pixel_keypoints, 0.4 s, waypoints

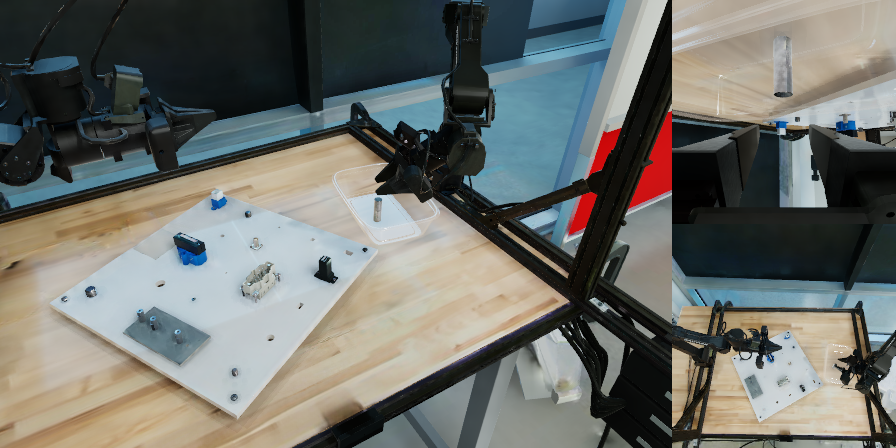R 87 -75 948, -80 47 38, -4 58 -81, 40. Camera 588, 0 -81 -59

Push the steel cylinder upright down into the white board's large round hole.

R599423510546453518543475525
